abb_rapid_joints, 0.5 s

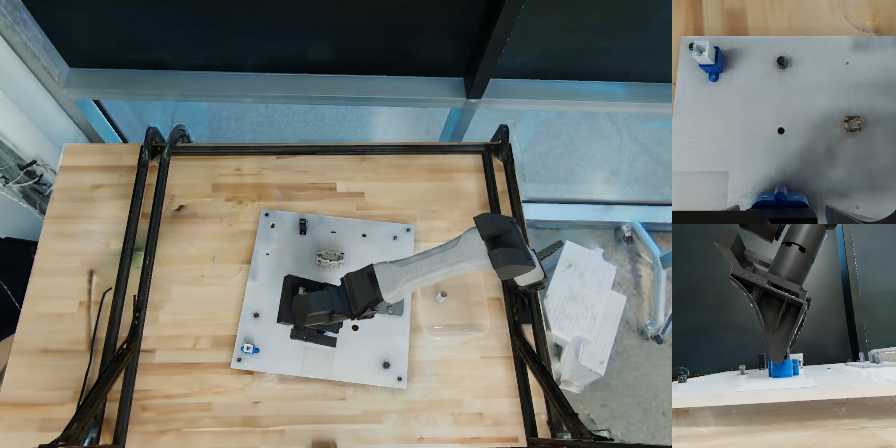R joints 14 121 96 -38 10 18, 468 101 59, 48 -6 -88, -12 -99 1, 74. Camera 454 310 1070, -2 -40 -92, -100 0 2
MoveAbsJ [14.1,121.3,96.5,-38.2,10.2,18.3], vmax, fine, tool0;
g_MoveTo 74.0;

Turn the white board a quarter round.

MoveAbsJ [14.2,122.2,96.2,-37.4,10.1,18.2], vmax, fine, tool0;
